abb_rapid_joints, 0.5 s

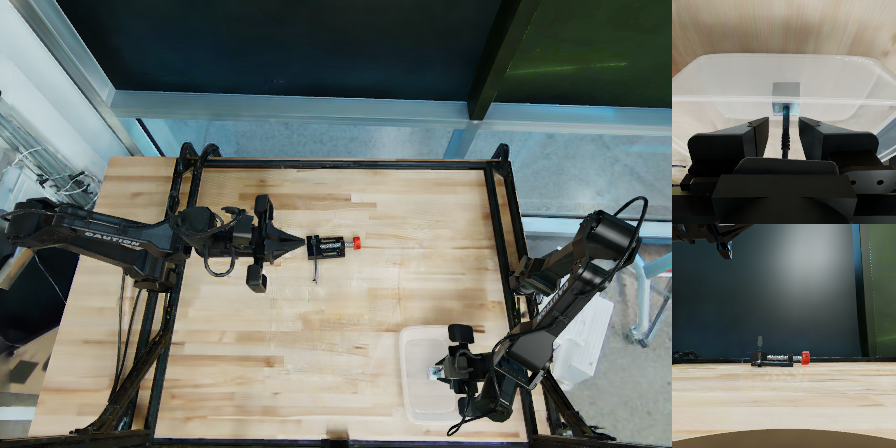R joints 57 92 41 -20 28 50, 232 211 48, 55 -1 -83, -2 100 -2, 26. Camera 474 297 1031, 0 -42 -91, -100 0 0
MoveAbsJ [57.0,92.2,41.4,-20.0,27.9,50.4], vmax, fine, tool0;
g_MoveTo 25.7;

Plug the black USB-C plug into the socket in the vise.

MoveAbsJ [56.3,93.1,41.6,-19.0,27.7,49.7], vmax, fine, tool0;
g_MoveTo 0.0;
